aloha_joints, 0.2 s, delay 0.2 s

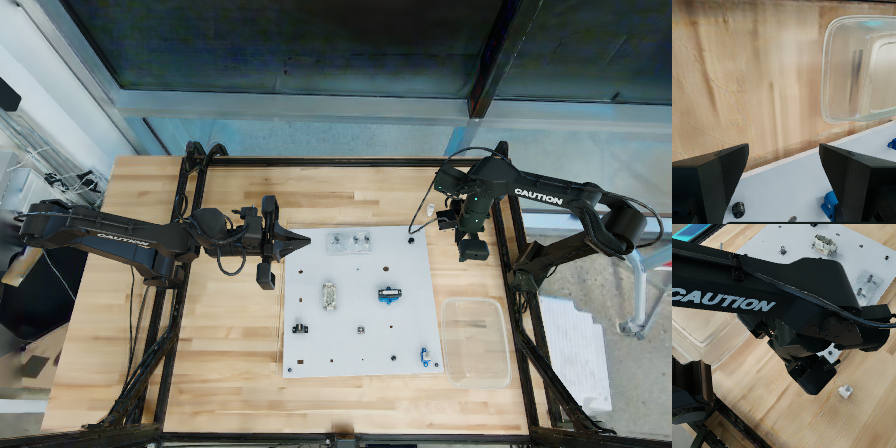R joints -38 80 51 -73 -20 -36, 170 -59 97, 5 39 -92, 5 92 39, 63. Camera 475 294 1025, 1 -41 -91, -100 -1 0
[-0.662, 1.400, 0.891, -1.269, -0.347, -0.634, 0.78]

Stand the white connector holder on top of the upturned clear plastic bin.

[-0.651, 1.474, 0.980, -1.181, -0.185, -0.563, 0.55]
